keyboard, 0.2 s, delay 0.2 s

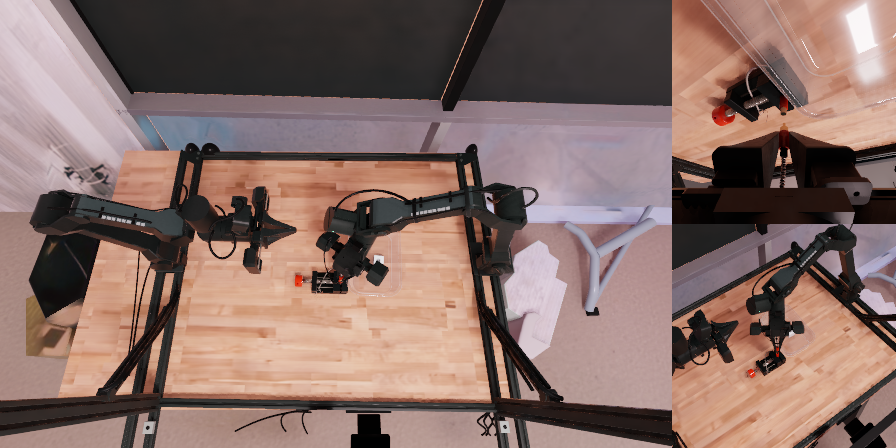R 49 932 261, -32 84 -44, 83 2 -56, 10. Camera 1024, 3 92 40, 100 -3 0

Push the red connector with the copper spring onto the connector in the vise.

> d2 f4 w2 x10
